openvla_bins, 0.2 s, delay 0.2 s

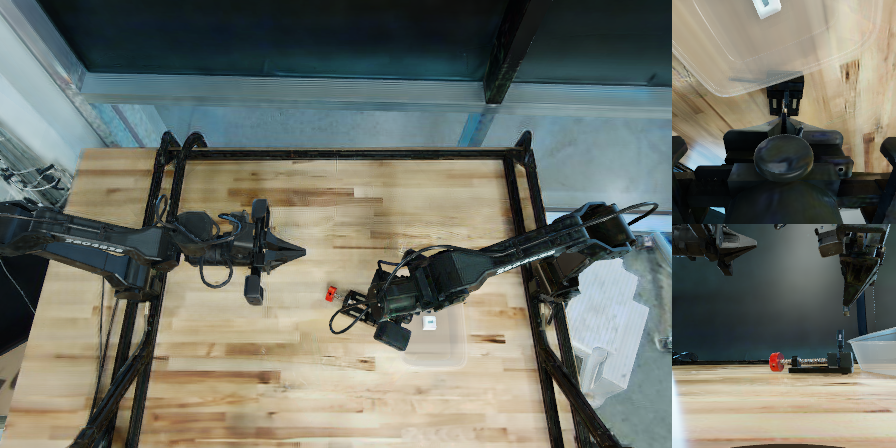R 111 162 923, -29 28 91, -37 85 -38, 6. Camera 1031, -1 -41 -91

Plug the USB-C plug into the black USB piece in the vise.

125 129 130 128 128 128 0
